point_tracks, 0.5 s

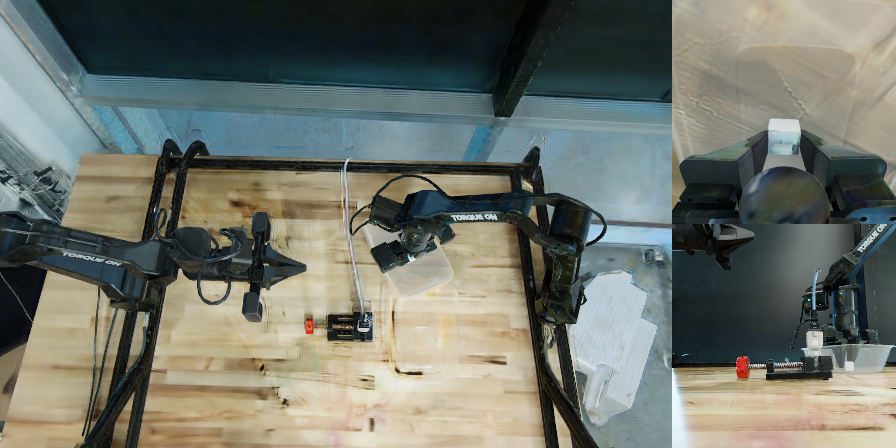R 172 76 1126, 0 41 91, -90 41 -18, 29. Camera 1082, 0 -40 -91
0: (416.4, 236.1, 1.017)
1: (417.6, 251.6, 1.130)
2: (399.8, 260.2, 1.121)

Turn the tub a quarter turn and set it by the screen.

0: (419.9, 231.9, 0.995)
1: (415.7, 250.7, 1.105)
2: (408.2, 254.4, 1.102)
